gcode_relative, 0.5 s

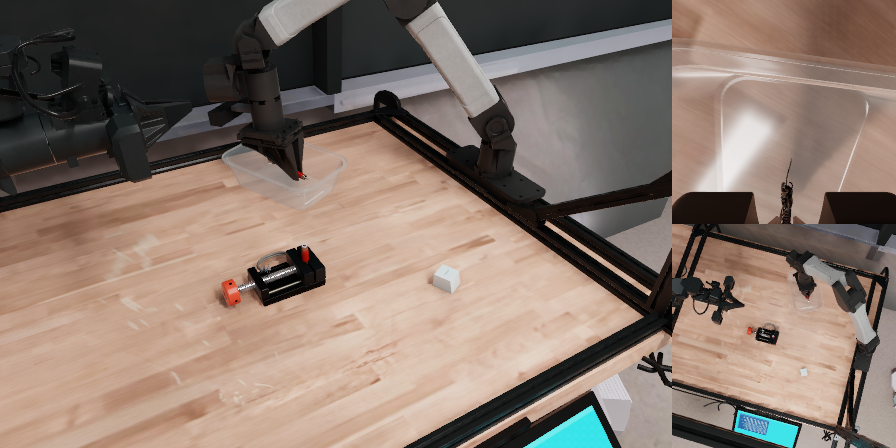R 320 -172 35, -6 9 -99, -84 -54 1, 9. Camera 676 622 545, -39 -71 -59, -88 48 0

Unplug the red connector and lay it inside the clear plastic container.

G91 G1 X-0.3 Y-0.3 Z-0.2 A0.3 B0.1 C-0.1 S0.0
